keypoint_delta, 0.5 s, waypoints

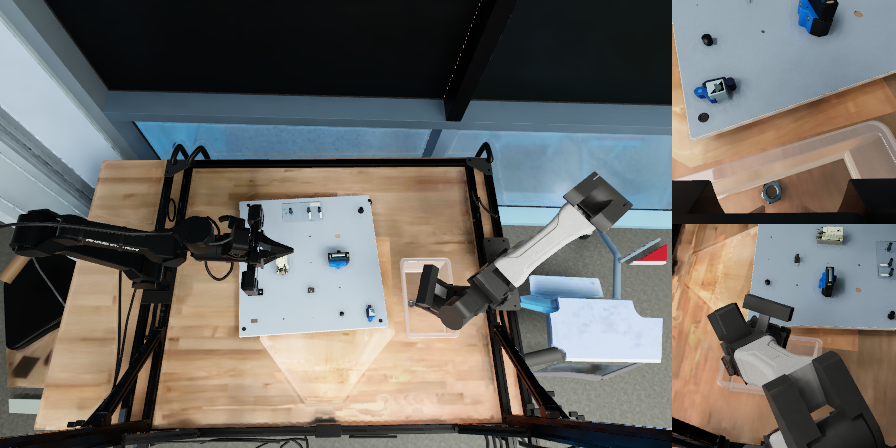R 238 1039 232, -64 73 23, 27 -7 96, 31. Camera 1078, 1 92 39, 100 -1 0

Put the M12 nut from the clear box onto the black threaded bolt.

R488516494490489500494495500
